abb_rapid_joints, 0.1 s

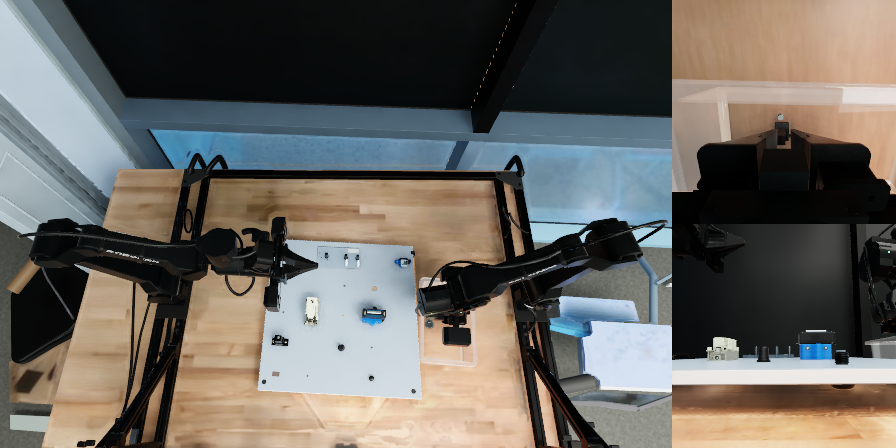R joints 11 85 41 -46 0 14, 207 39 22, 0 -1 -100, 5 100 -1, 11. Camera 485 293 1079, 1 -42 -91, -100 -2 0
MoveAbsJ [11.0,84.7,40.8,-46.4,0.5,13.7], vmax, fine, tool0;
g_MoveTo 10.9;

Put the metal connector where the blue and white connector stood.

MoveAbsJ [11.0,83.3,42.6,-49.5,0.5,13.7], vmax, fine, tool0;
g_MoveTo 0.0;
